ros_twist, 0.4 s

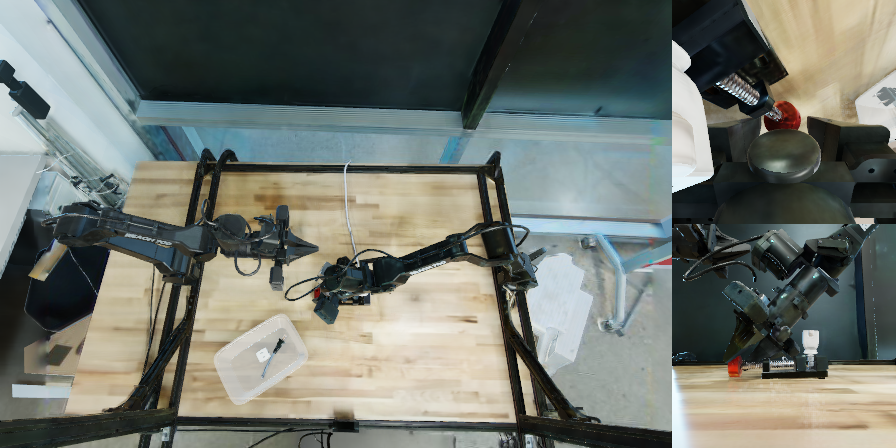R 535 53 27, 67 0 -74, 35 88 32, 46. Camera 482 298 1030, 1 -42 -91, -100 -2 0

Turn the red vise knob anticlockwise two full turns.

twist: {linear: {x: -0.030, y: 0.003, z: 0.060}, angular: {x: -0.16, y: 0.00, z: 0.18}}
gripper: {position: 0.049}
